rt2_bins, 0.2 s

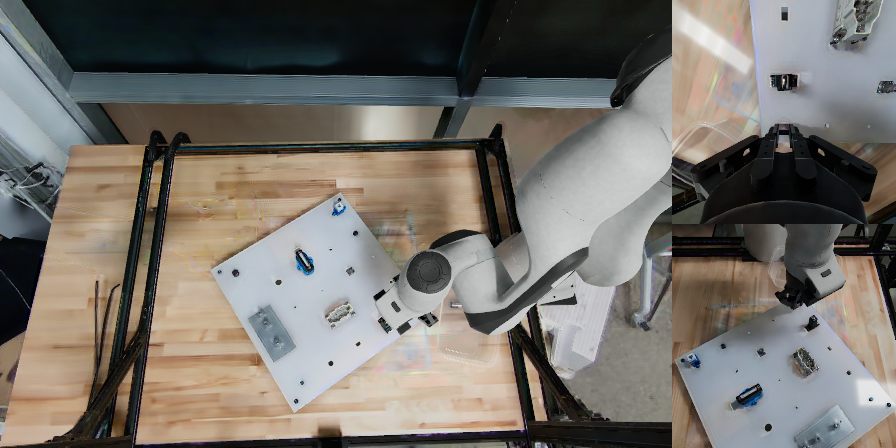R 268 88 58, -10 -7 -99, 54 -84 0, 16. Camera 468 318 1062, -3 -40 -92, -100 3 2

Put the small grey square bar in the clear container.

0 128 128 141 128 128 128 255
